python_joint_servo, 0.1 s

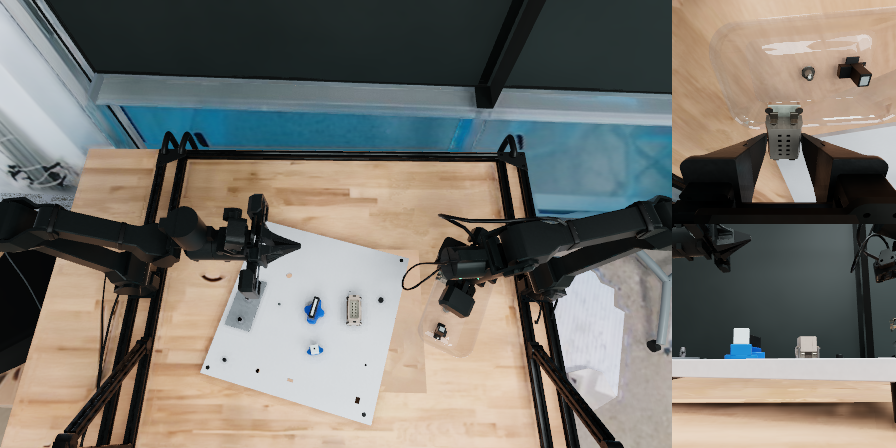R joints 9 65 48 -61 9 36, 210 8 115, 23 -12 -97, 47 88 0, 33. Camera 459 307 1029, 1 -42 -91, -100 -2 0
arm.servo_j([0.155, 1.136, 0.836, -1.064, 0.151, 0.627])
arm.gripper.move(0.033)

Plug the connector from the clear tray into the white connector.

arm.servo_j([0.171, 1.196, 0.886, -1.070, 0.164, 0.691])
arm.gripper.move(0.000)
